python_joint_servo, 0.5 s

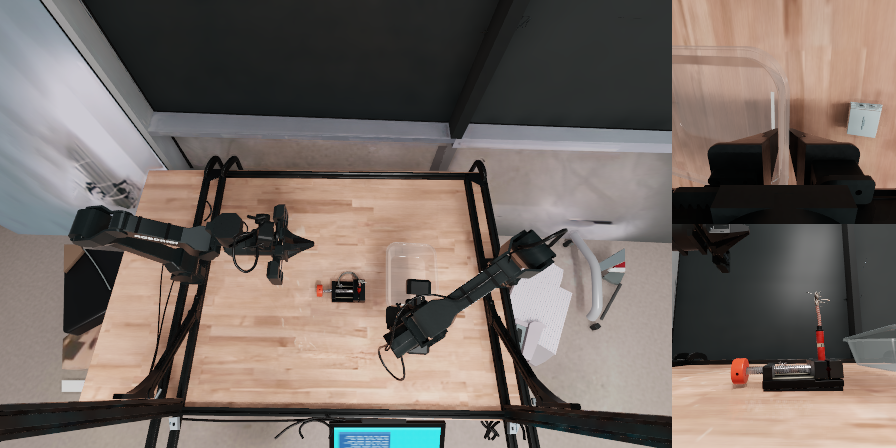R joints 33 106 73 -68 15 36, 264 118 67, -1 -33 -95, 4 94 -33, 8. Camera 473 324 1046, 1 -44 -90, -100 -2 0
arm.servo_j([0.574, 1.857, 1.278, -1.183, 0.263, 0.636])
arm.gripper.move(0.008)

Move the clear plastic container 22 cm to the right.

arm.servo_j([0.408, 1.750, 1.144, -1.114, 0.293, 0.469])
arm.gripper.move(0.000)
